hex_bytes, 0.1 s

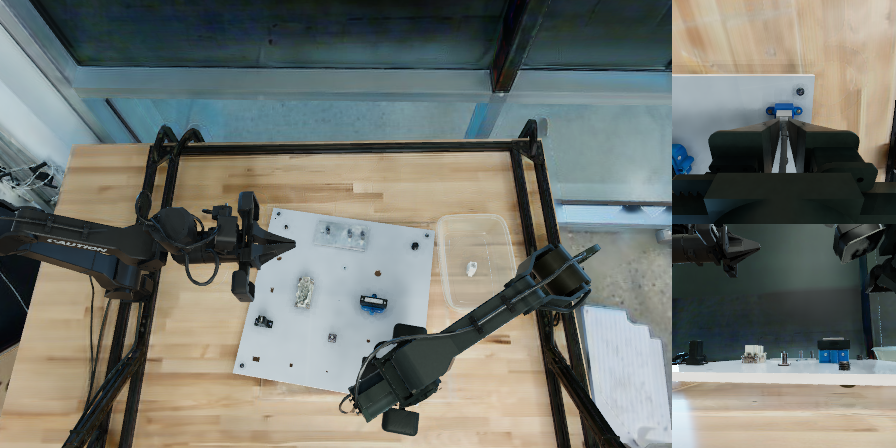R 99 965 90, 0 100 0, -17 0 -99, 8. Camera 1039, -3 91 40, 100 3 0

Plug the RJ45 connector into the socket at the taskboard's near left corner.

8007FF7F4800800800B1D
